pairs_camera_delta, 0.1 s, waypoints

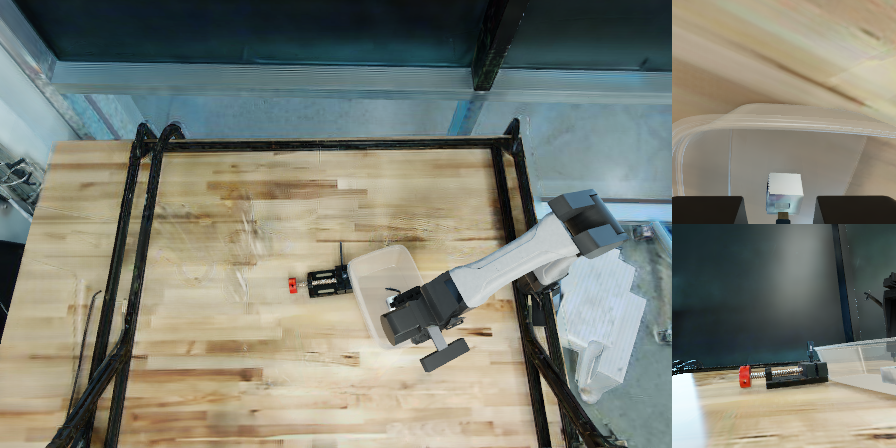R 132 158 1030, -13 25 96, -89 39 -23, 8. Camera 1065, 0 -40 -92

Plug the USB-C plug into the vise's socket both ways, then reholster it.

position x=-2 y=+0 z=+4 rotation rx=+0.1 ry=+0.0 rz=-0.1 grip=-8
